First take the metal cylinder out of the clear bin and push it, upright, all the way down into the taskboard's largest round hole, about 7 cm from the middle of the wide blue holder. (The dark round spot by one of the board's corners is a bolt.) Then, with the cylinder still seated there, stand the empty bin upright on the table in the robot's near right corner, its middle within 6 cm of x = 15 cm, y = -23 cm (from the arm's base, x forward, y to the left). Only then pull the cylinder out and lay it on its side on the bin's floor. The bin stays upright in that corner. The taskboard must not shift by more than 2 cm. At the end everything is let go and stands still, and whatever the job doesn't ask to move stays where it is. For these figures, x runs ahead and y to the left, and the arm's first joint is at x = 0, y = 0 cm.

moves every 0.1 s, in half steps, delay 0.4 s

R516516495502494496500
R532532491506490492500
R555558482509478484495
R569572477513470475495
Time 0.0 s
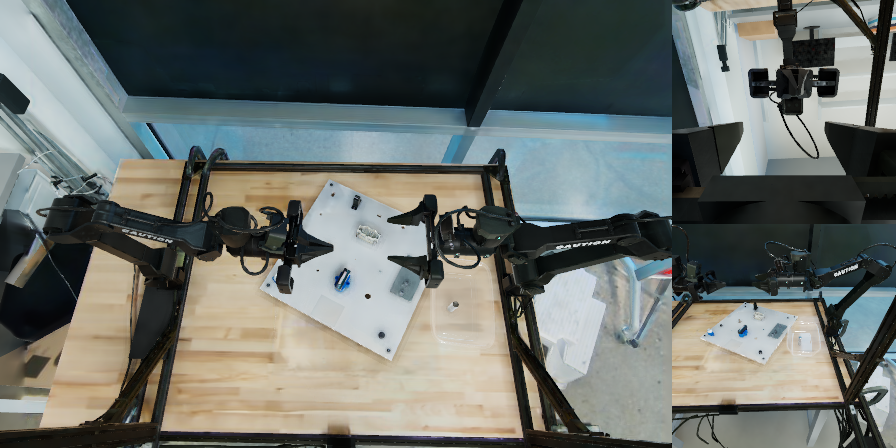C564 R526679328400502505494493400080

R577578475517464471488
R577578475519460469490
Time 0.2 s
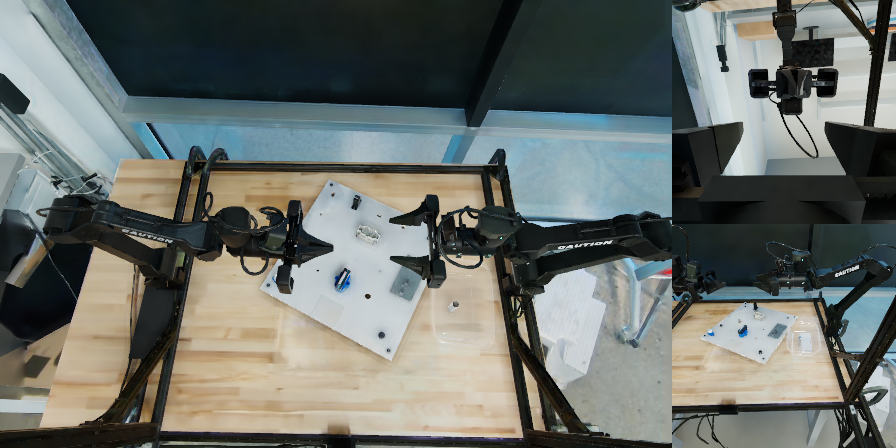C564 R530681327400504502497494400080

R575576475517458467486
R575576475517458467491
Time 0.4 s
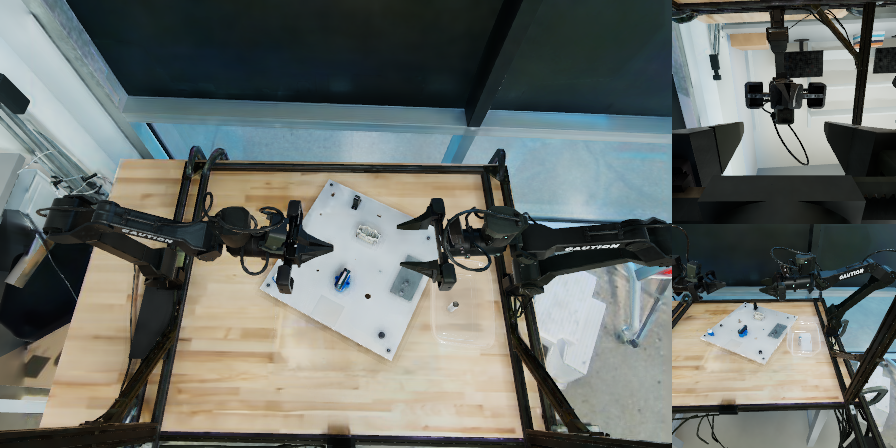C564 R536688325401512493507497400077

R575572475517458467486
R575572475517458469490
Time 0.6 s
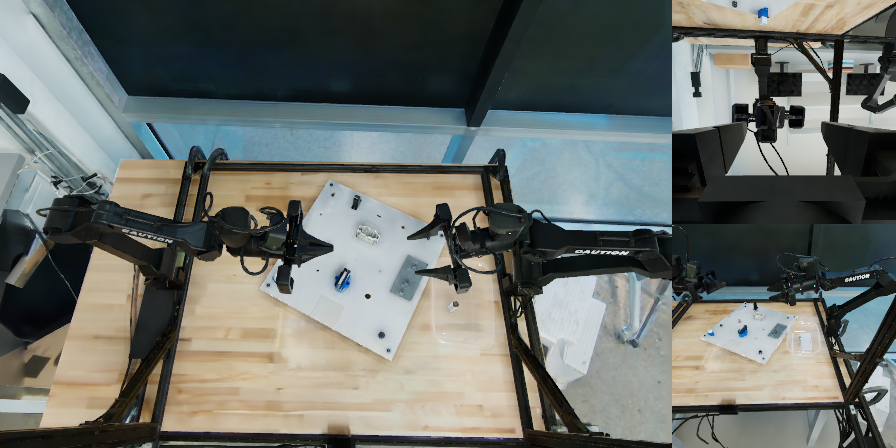C564 R544696323405523481520502402068

R577576475517458469486
R579580476517458469490
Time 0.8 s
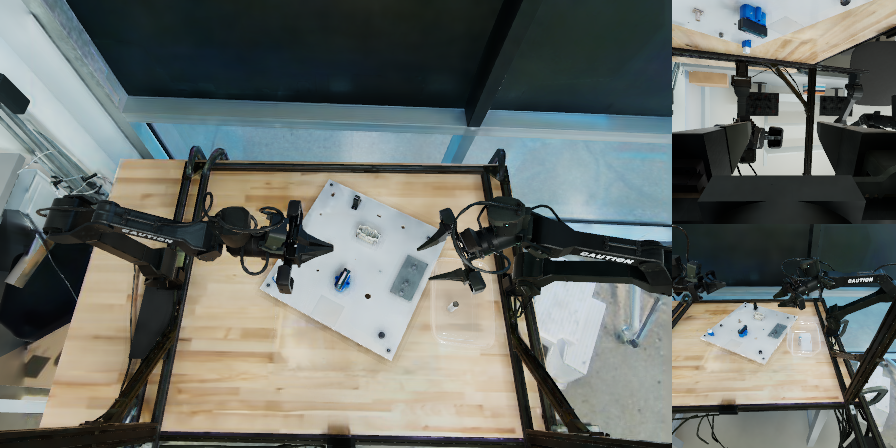C564 R552704320412536469535504406061

R569584481515464471488
R559582481513468475492
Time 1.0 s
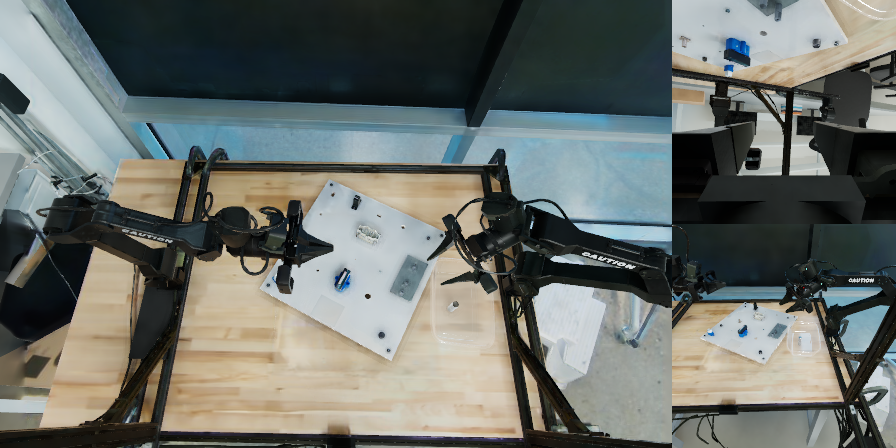C564 R559710318421546460548507413052

R541574486509480484500
R532568493506488490500
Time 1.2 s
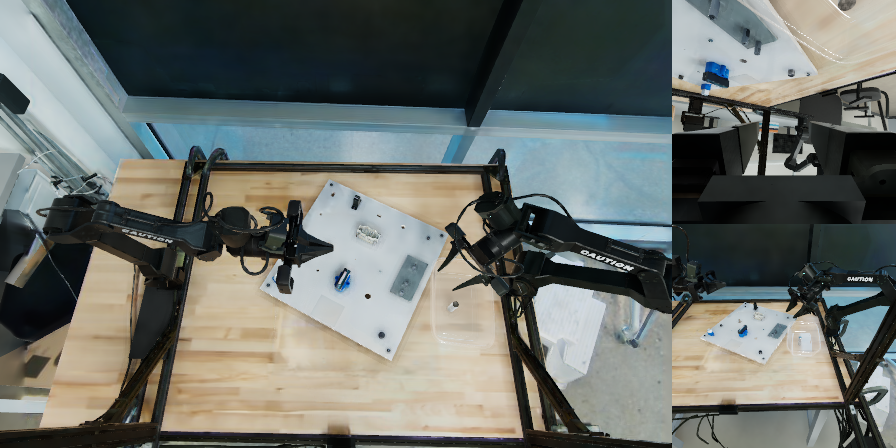C564 R567718315433557453561506421044

R520552495502494496500
R512540495
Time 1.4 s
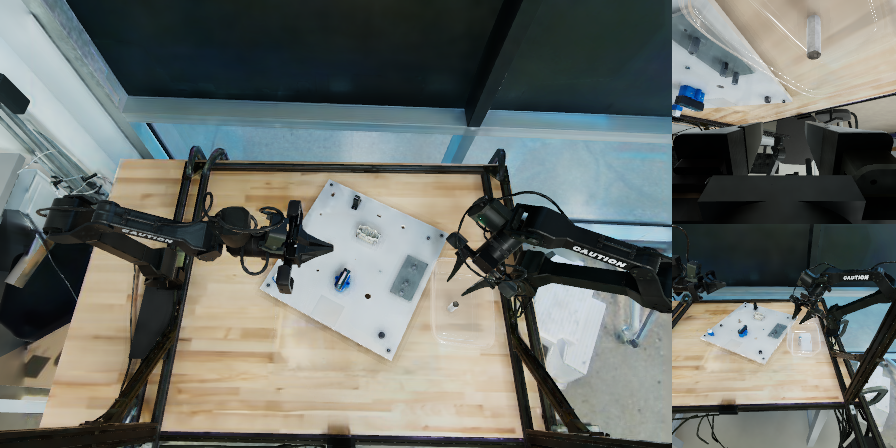C564 R573727314444565449570503428038

R506520498
R502508500
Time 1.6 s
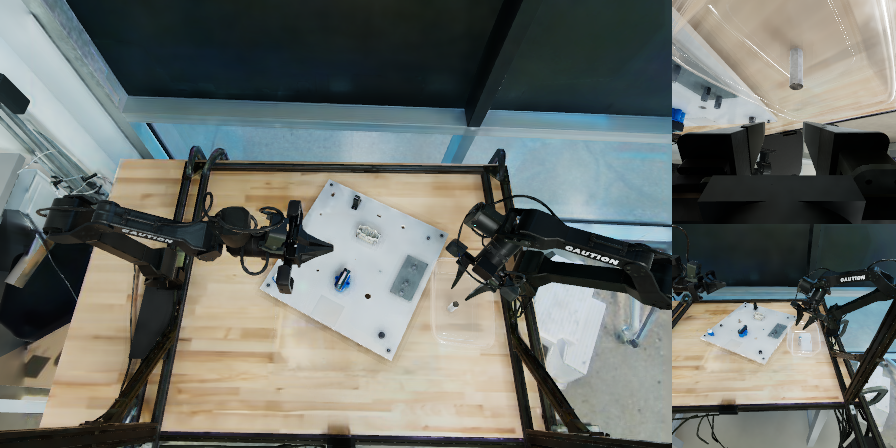C564 R576734313449568448573502432037

hold
hold
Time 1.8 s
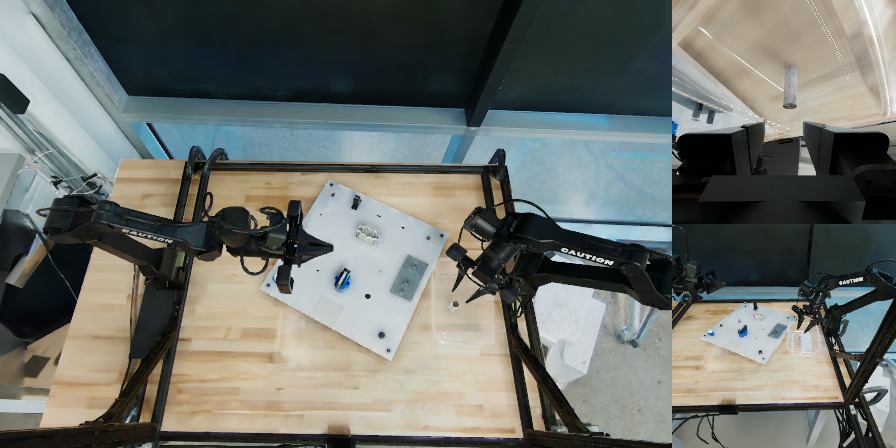C564 R577738312450569447574503433037

hold
hold
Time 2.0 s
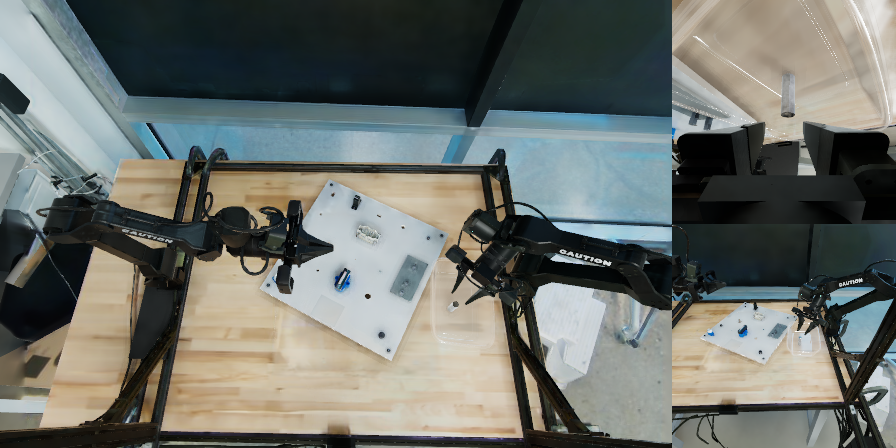C564 R578739312450569447574502433037

R494514492
R489528486
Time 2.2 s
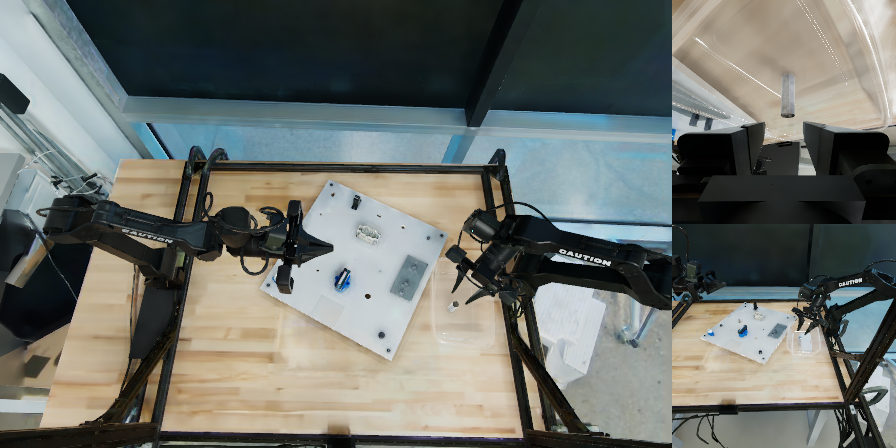C564 R578739312450569447574502433037

R487532487
R487530489
R492522490
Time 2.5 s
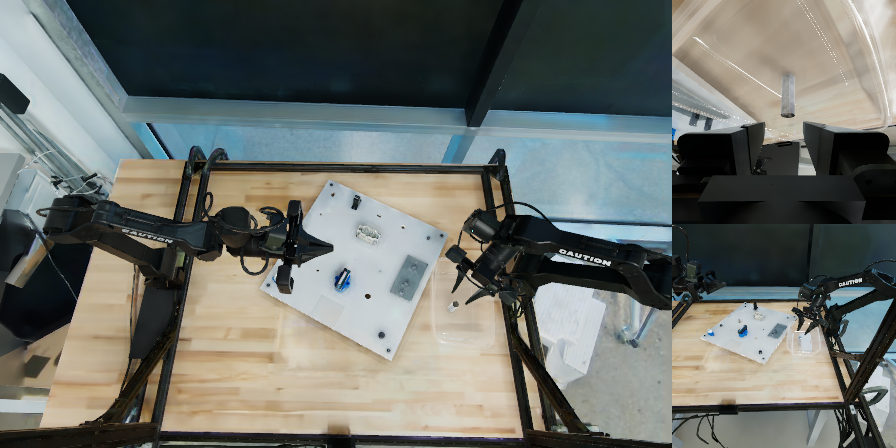C564 R577739312450569447575503434037

R494516492
R496508498500502500464
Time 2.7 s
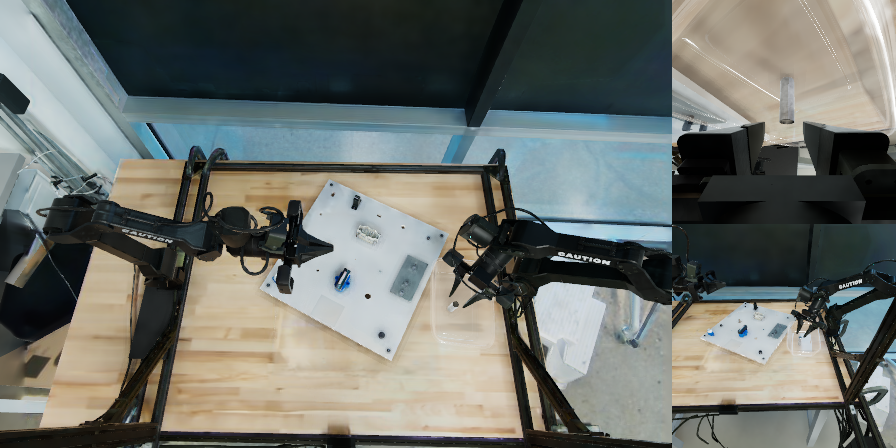C564 R576743310450568447574502433037

R498504500500500500464
R500502502500500498476
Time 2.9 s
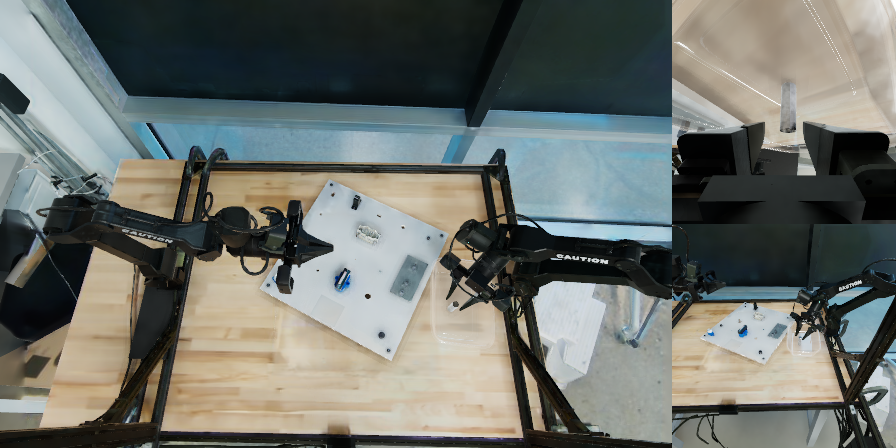C564 R575745309450568447574502433037

R500500500500500500486
R500500500500502500485
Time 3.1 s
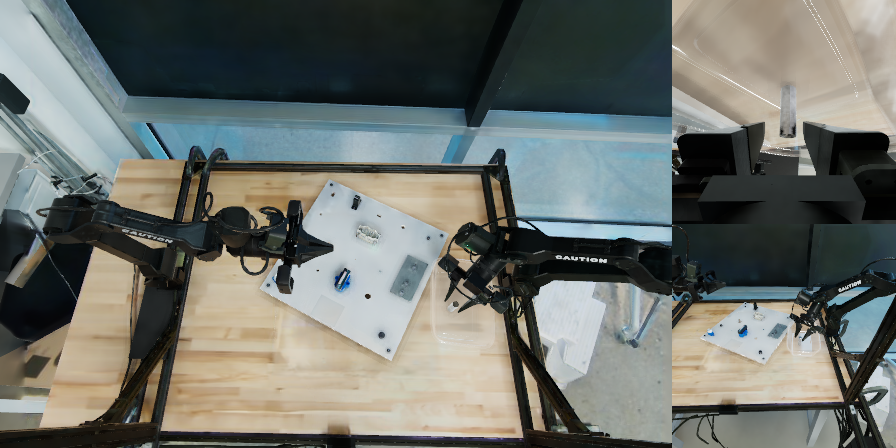C564 R574746309450568447574503433025

R500500500502500500485
hold
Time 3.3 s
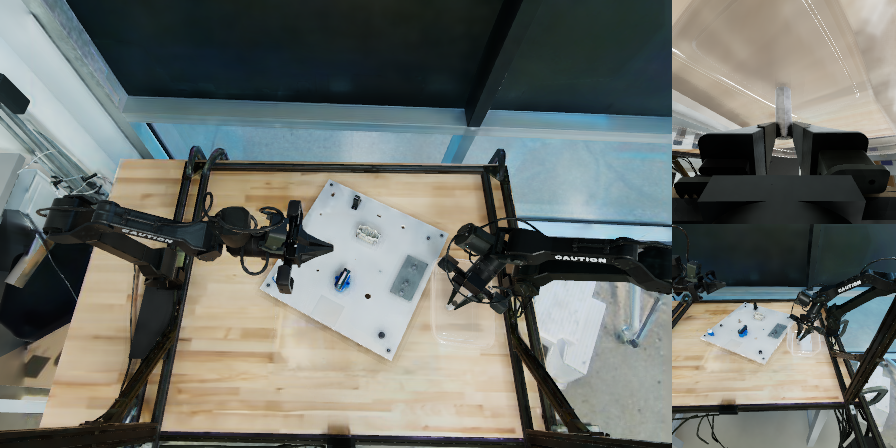C564 R574746309450568447574502433016

hold
hold
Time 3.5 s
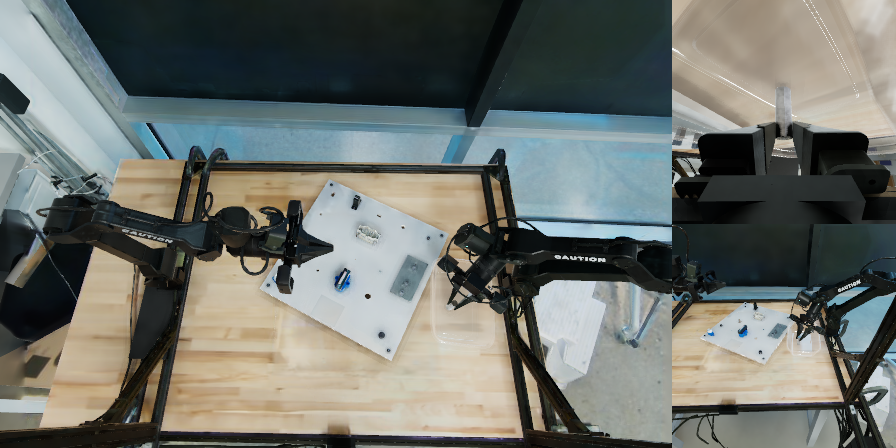C564 R574746309450568447574502433016

hold
R498476502
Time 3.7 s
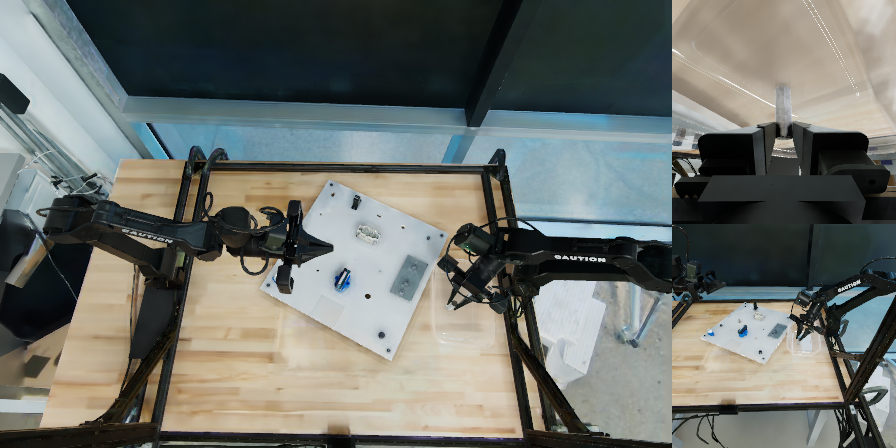C564 R574746309450569447574501433016

R496452500
R488418501500508498490
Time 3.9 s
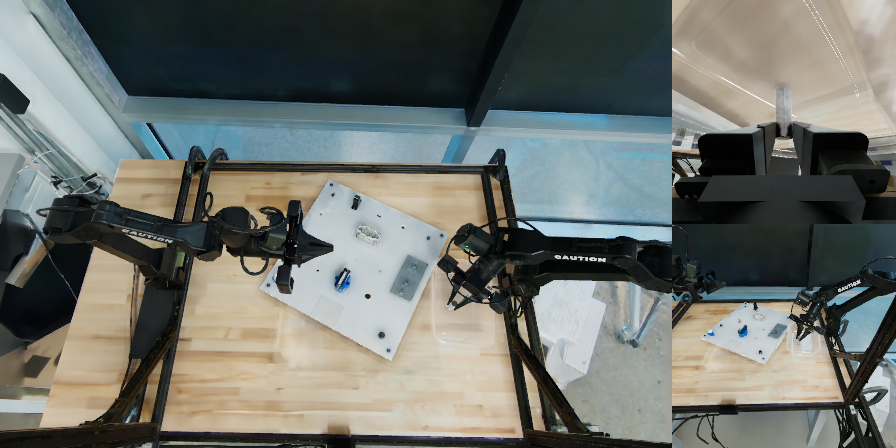C564 R574746309450569447574501433016

R482396503502516496490
R436410511504530494490
R397436515508538492491
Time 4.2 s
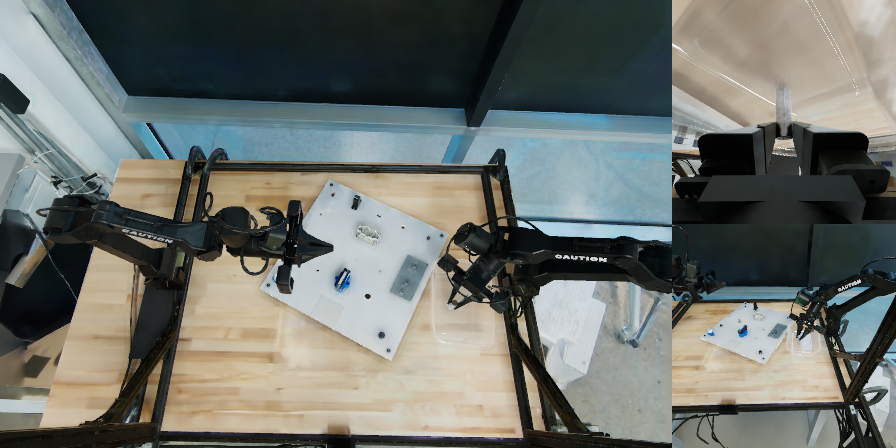C564 R575743309452570447574500433016

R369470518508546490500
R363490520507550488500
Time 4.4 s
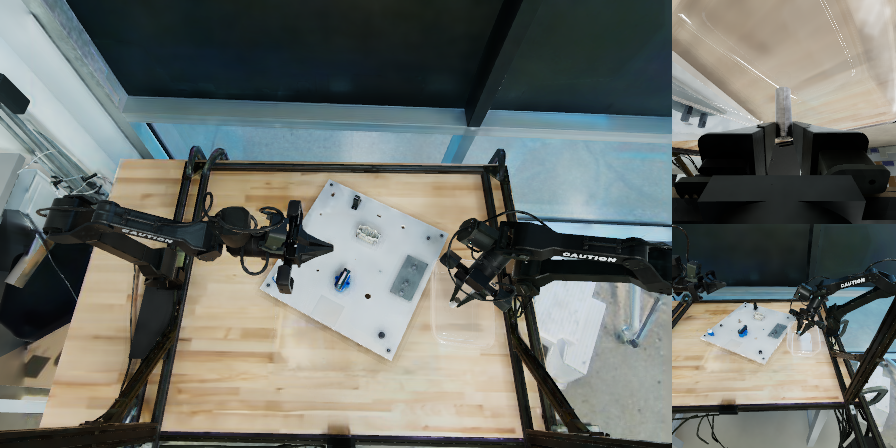C564 R573732309450570450570499429010

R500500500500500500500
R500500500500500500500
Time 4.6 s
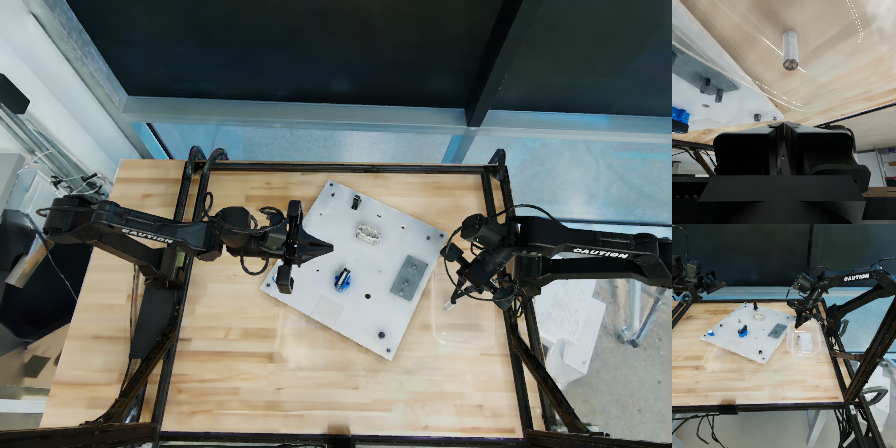C564 R563725310445572458560500420000

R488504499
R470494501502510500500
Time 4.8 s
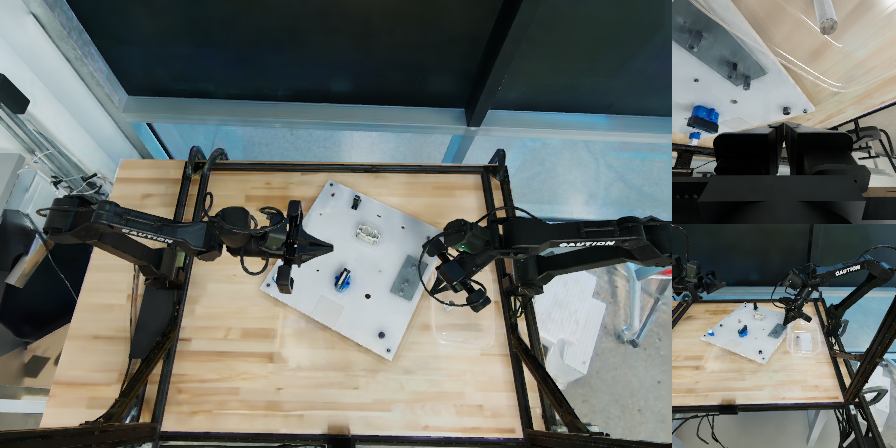C564 R550725312444577469547499412000

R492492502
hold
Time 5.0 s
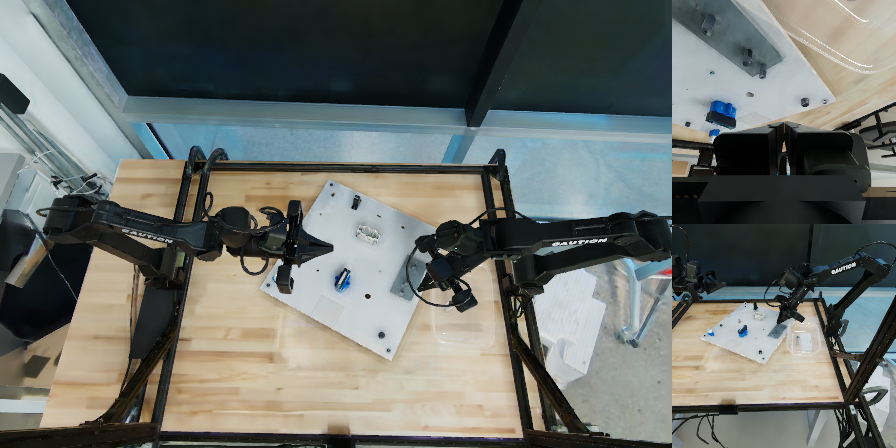C564 R555726311447577464553498416000

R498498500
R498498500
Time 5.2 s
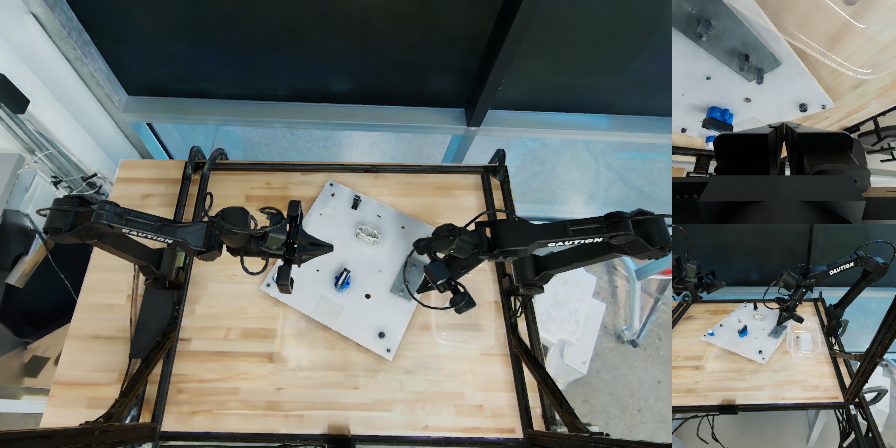C564 R550726313444577470545499411000

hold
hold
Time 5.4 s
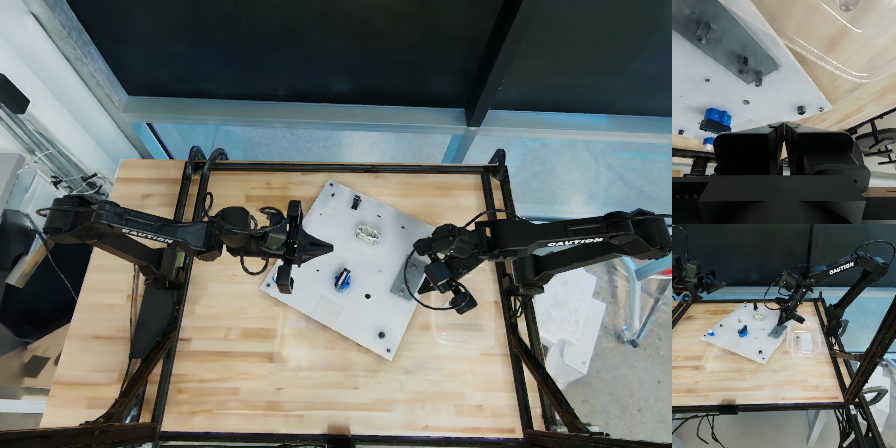C564 R550726312445578470546499411000

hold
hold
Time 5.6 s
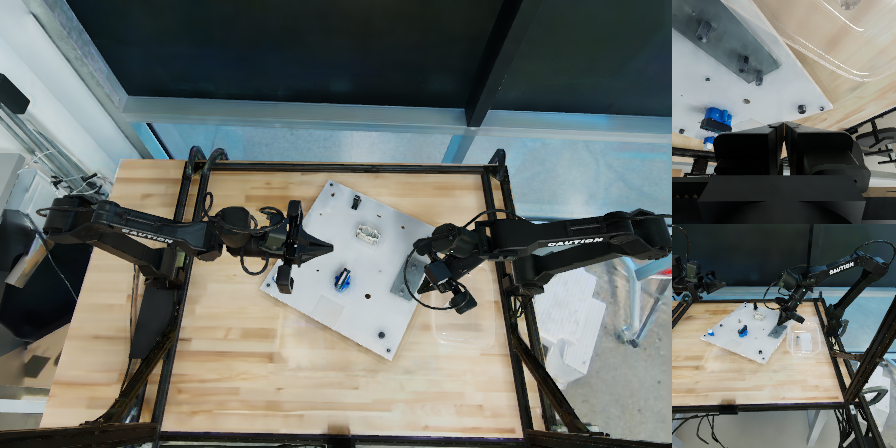C564 R550726312444577470546499411000

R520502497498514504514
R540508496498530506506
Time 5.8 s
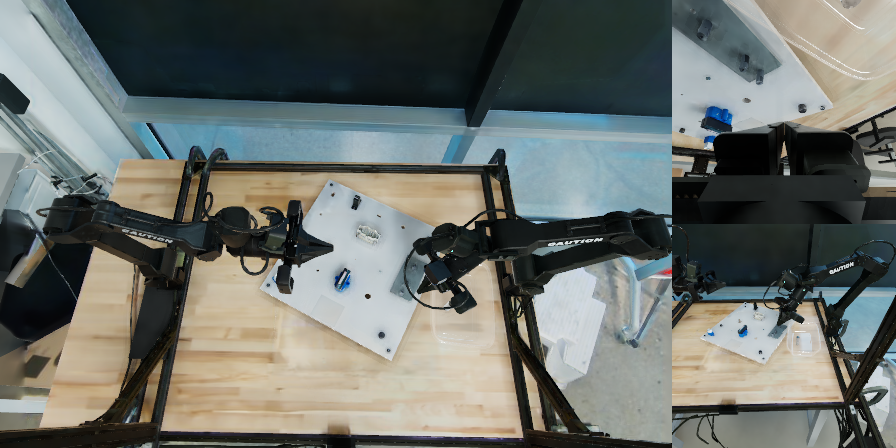C564 R550726312444577470546499411000

R550510496500542506509
R550510498500550508500
R548510500498552510515
R548514500498552510511
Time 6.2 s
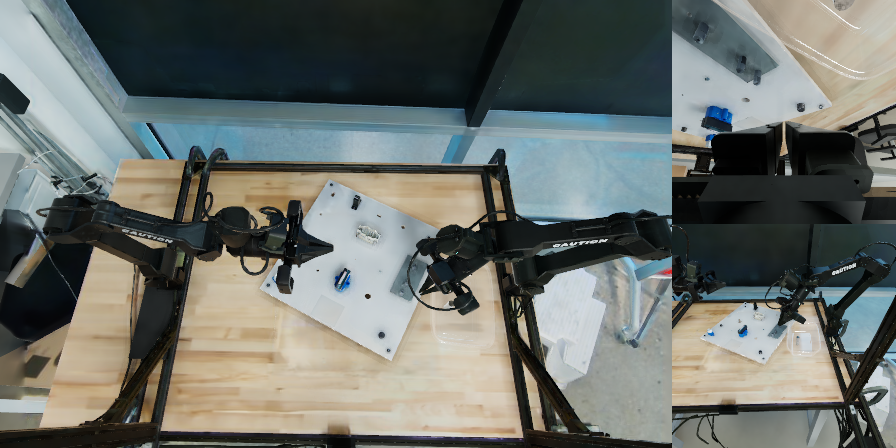C564 R554726312440576474538499408008

R548520500500552510517
R548524500501552512512
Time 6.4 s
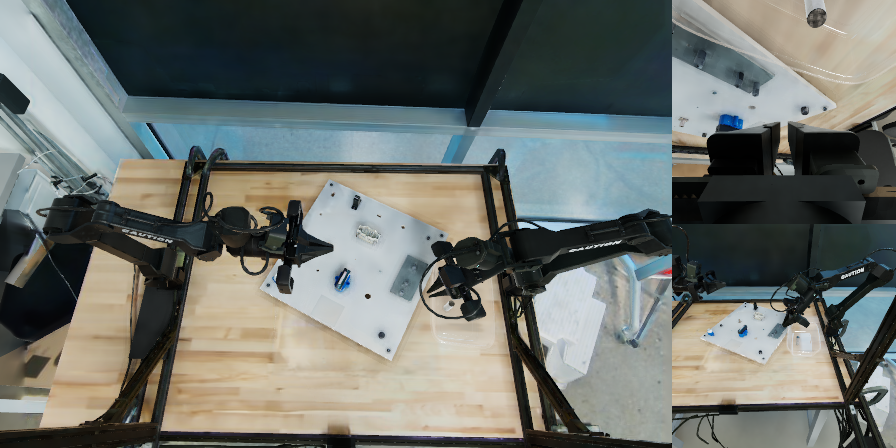C564 R557726311436574482527500404009

R544532500500540510512
R540540498500526506507
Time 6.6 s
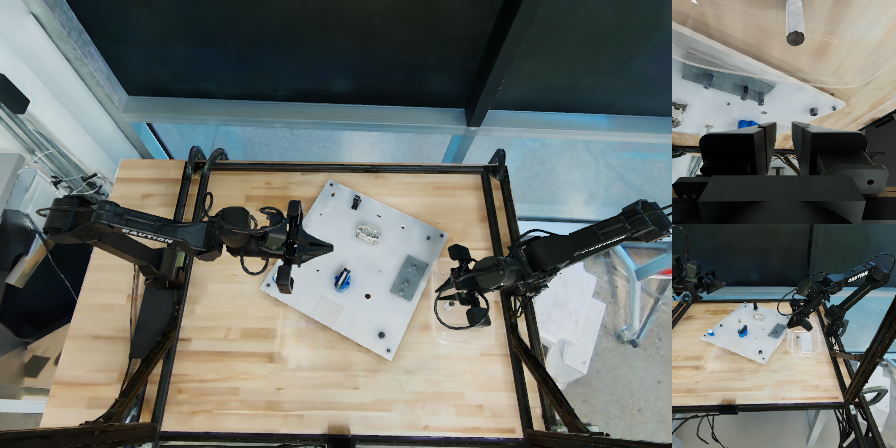C564 R563728311430572496505500400020

R528540499500512502500
R518534499
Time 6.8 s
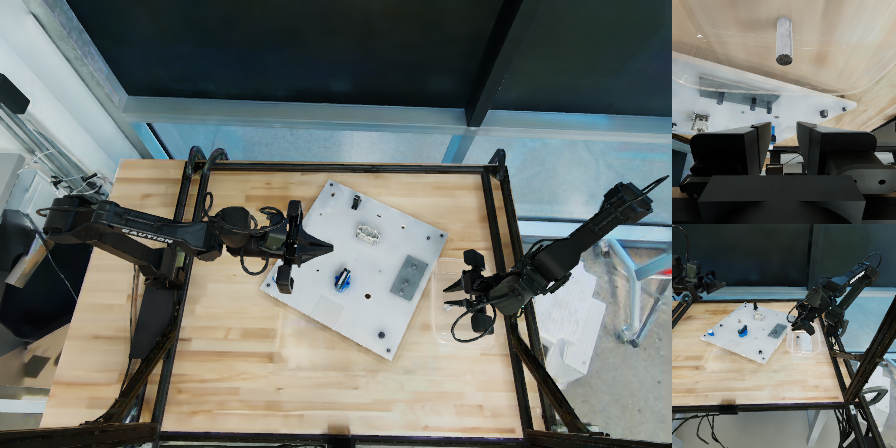C564 R568729310427568508487498401030

R508520500
R502508500
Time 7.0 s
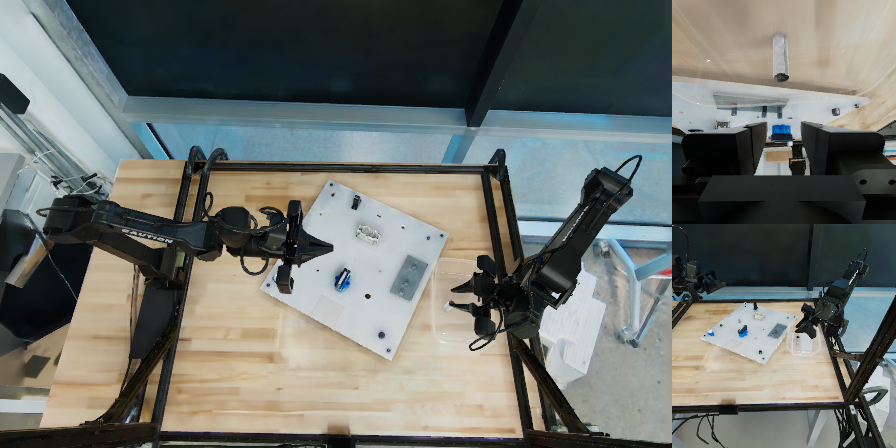C564 R572734310427567515477497403035

hold
hold
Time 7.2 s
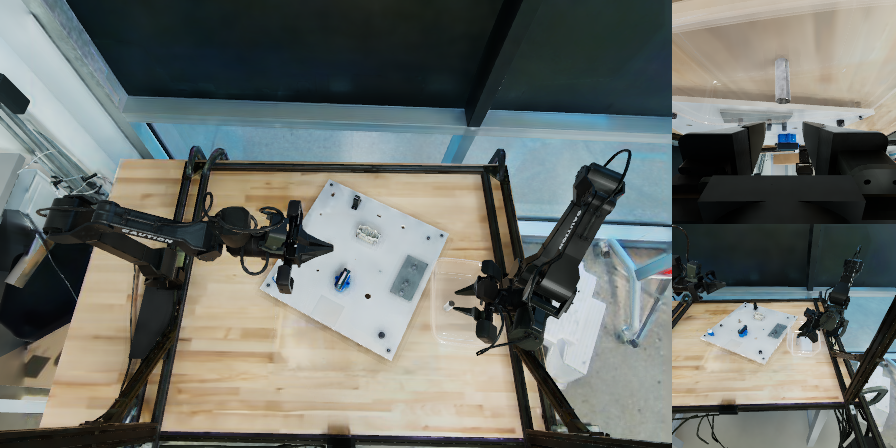C564 R574738310428567517475499403036

hold
hold
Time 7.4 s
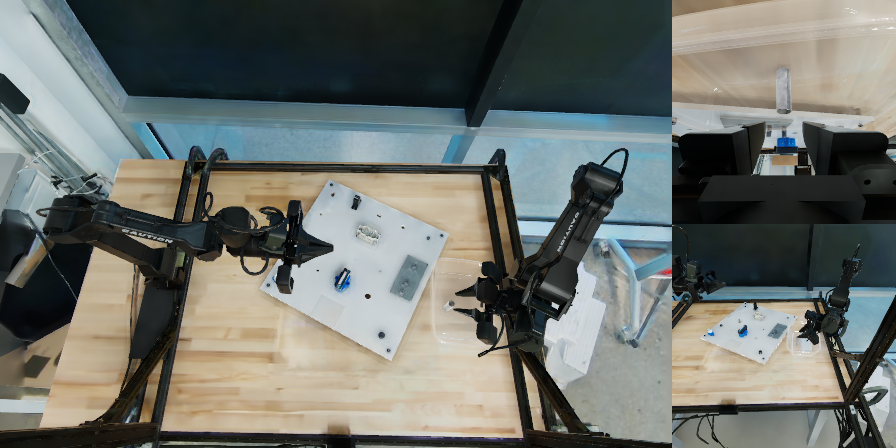C564 R575738310428567517475498403036

R494514502502500498500
R488530505
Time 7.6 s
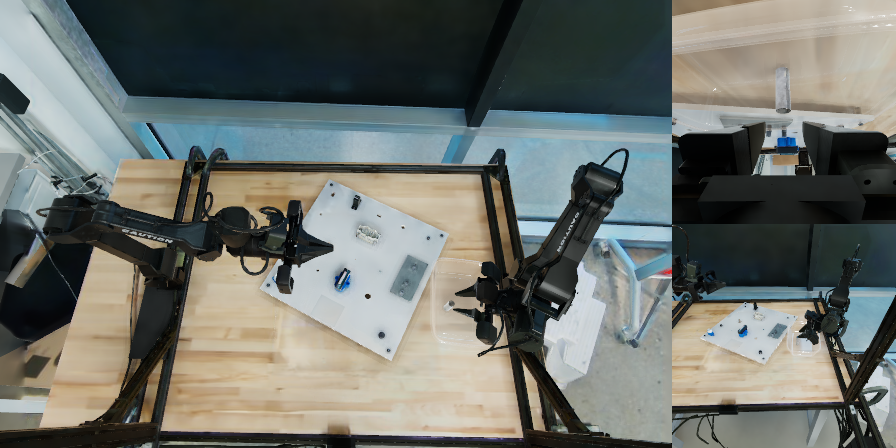C564 R575738310427567517475498403036

R488534507502498496500
R488530505
R492522502
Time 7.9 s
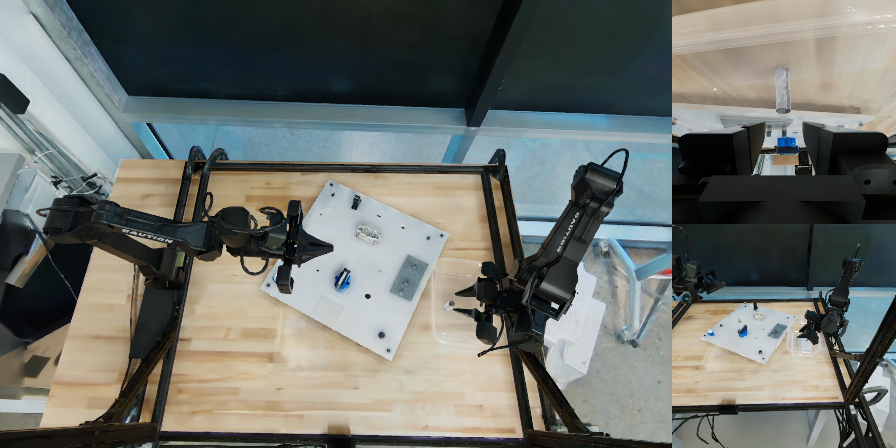C564 R574739310427567517475498403036

R494518502
R498510500500500498464
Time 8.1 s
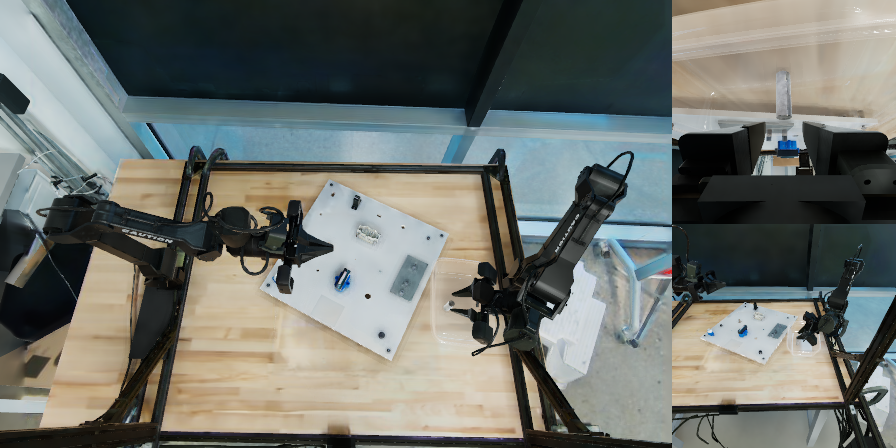C564 R573742311428567517475498403036

R500504502500500498464
R500500500500500500477
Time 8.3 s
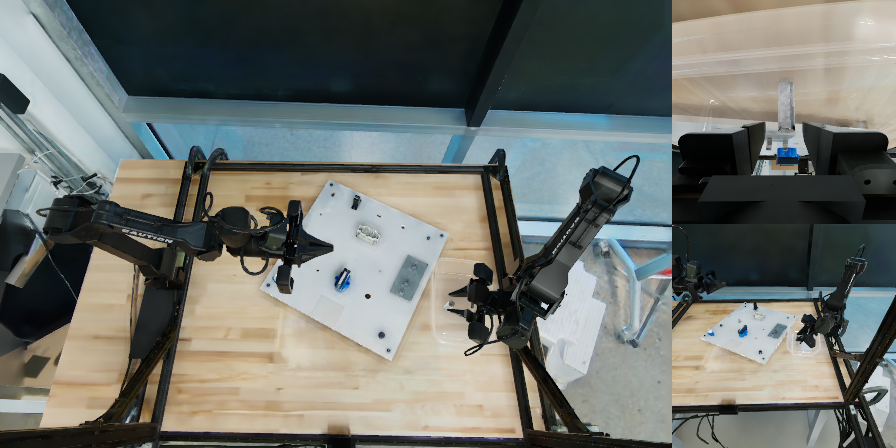C564 R572745311429568518476501403036

R500500500500500500485
R500500500500500500485
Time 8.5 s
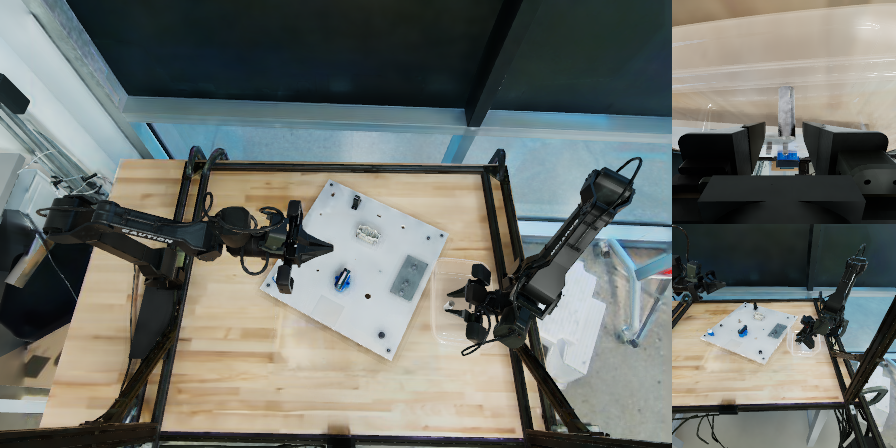C564 R572747311429568518476500403024

R500500500500500500485
hold
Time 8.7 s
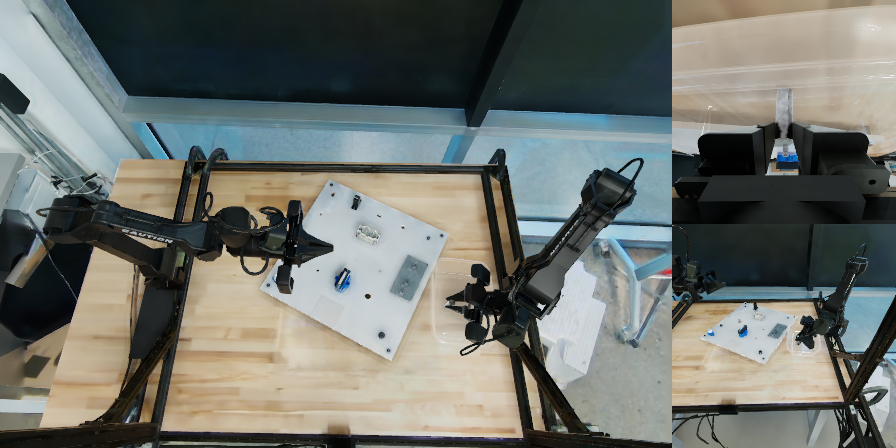C564 R572747311430569518476501403016

hold
hold
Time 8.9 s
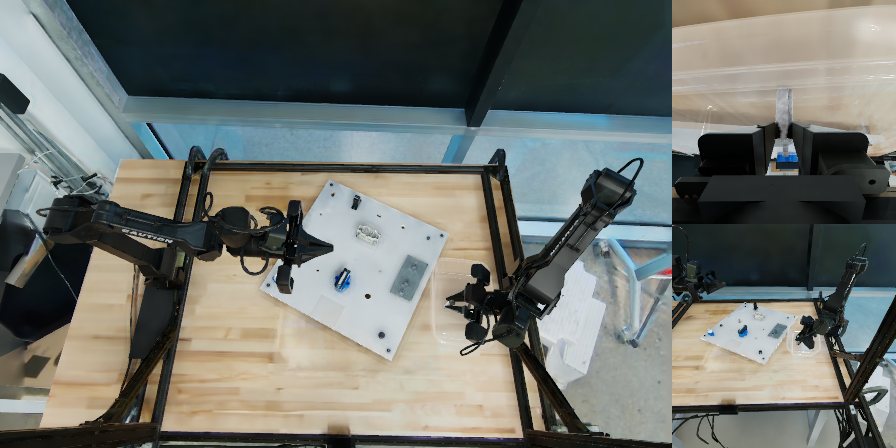C564 R572747311429569518476501403016

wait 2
R498476500
R496454500
R488422501500496498490
R484404503500490496490
R444414504500482490490
R408436508499478486490
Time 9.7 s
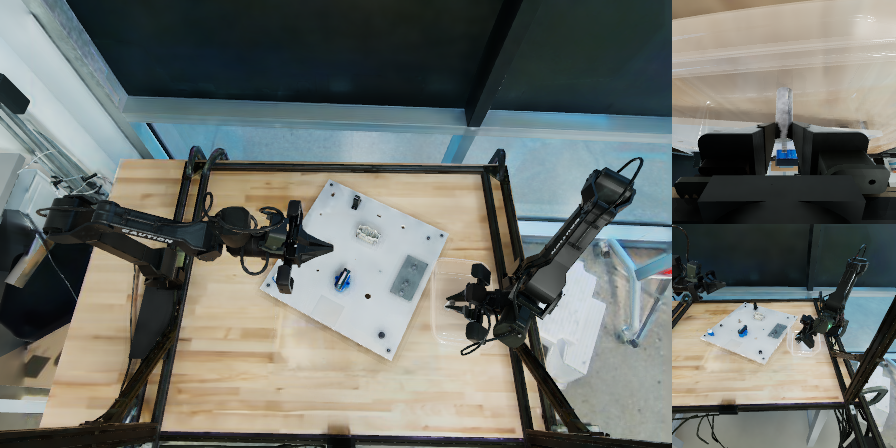C564 R571742311430569518476501403016

R378464509497472488490
R370492508499468486490
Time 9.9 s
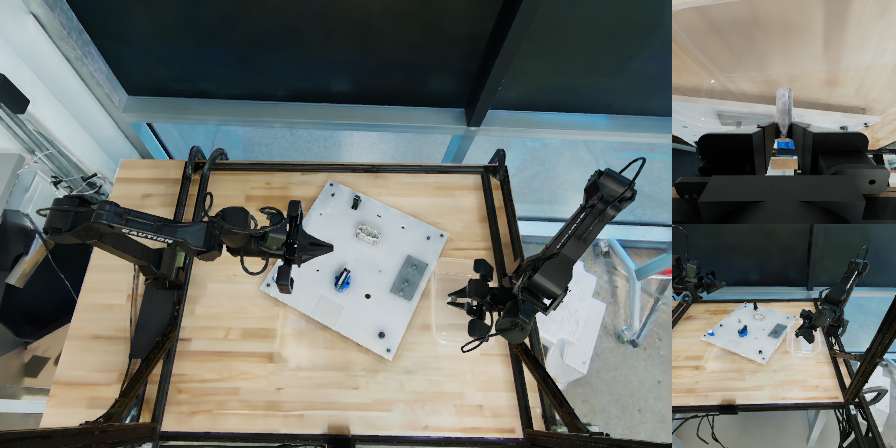C564 R570733312430570516479501402016

R372504514499472486490
R376502509499472486490
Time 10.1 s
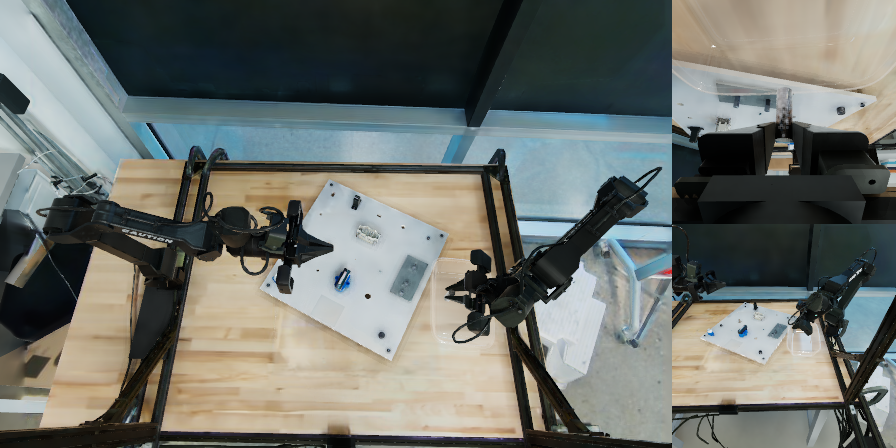C564 R561725313432572510487501401016

R396520511499478488490
R410534508500482490490
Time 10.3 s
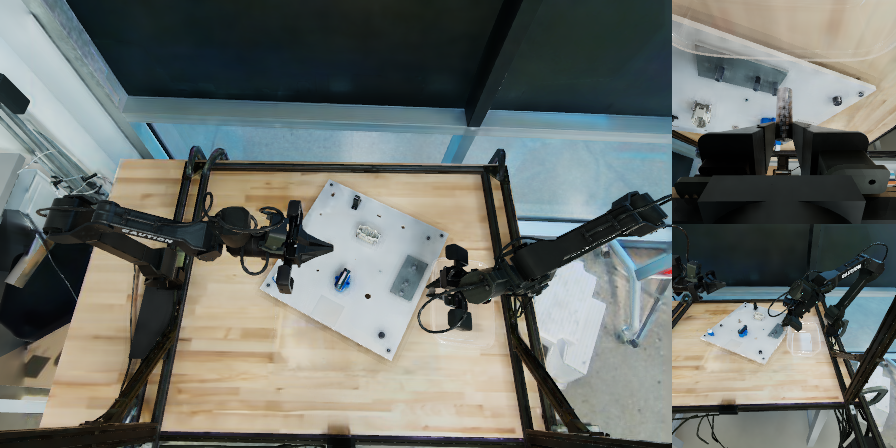C564 R548725314436577504496502400016

R436544507500488494490
R454546504500492496490
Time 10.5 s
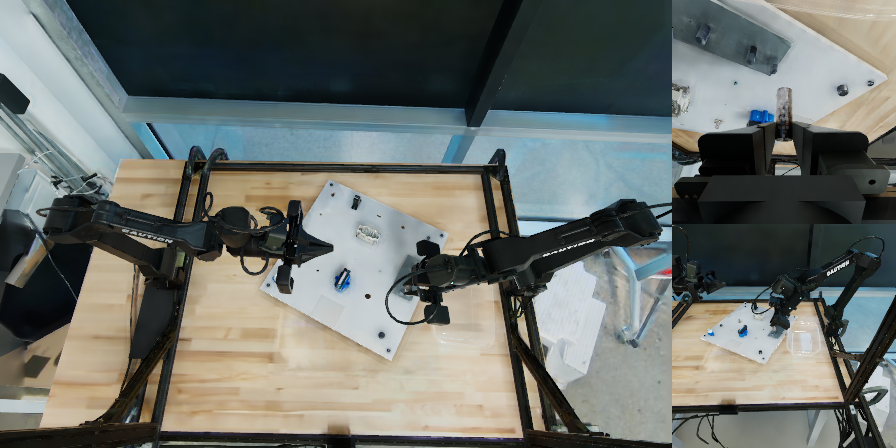C564 R535726315440580498505502400016

R472540501
R480532503
